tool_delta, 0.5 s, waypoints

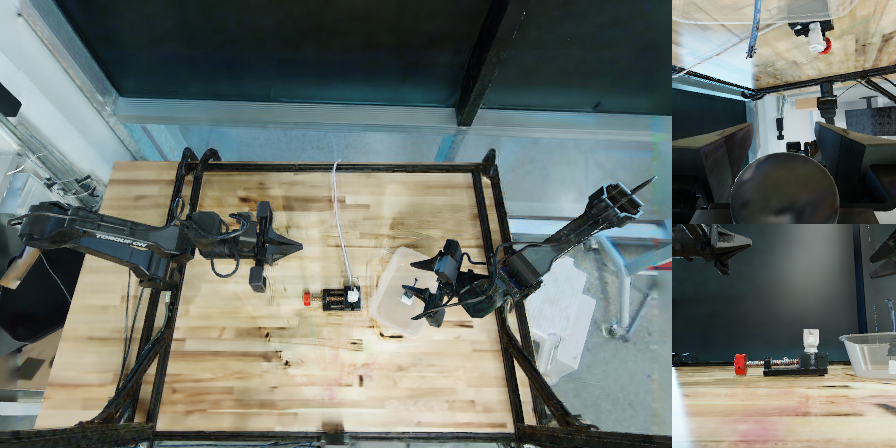R 174 828 263, -82 48 32, -40 -7 -91, 54. Camera 1023, 0 90 43, 100 -1 0

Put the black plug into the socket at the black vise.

R584505470527532513483
